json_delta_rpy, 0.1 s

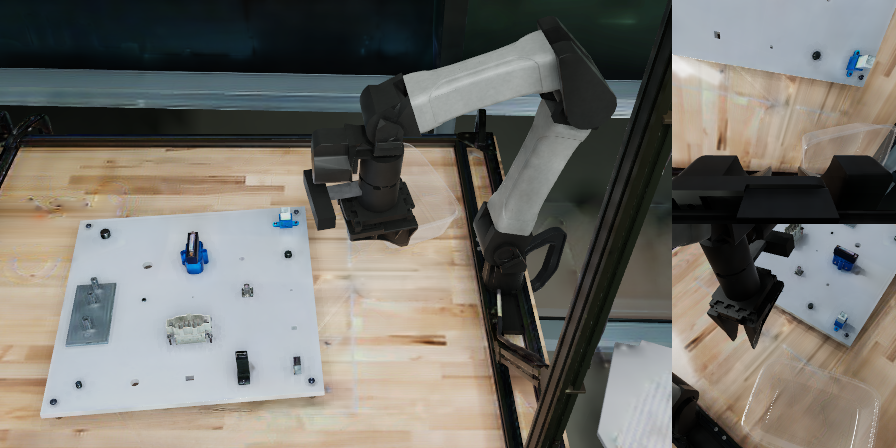R 166 -15 111, 3 -15 -99, 25 -96 15, 40. Camera 263 831 926, 0 -73 -69, -100 0 0

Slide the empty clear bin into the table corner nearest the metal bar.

{"arm": {"position": {"x": -7.8, "y": -9.6, "z": -0.5}, "rotation": {"roll": -0.6, "pitch": -0.1, "yaw": 0.4}}}
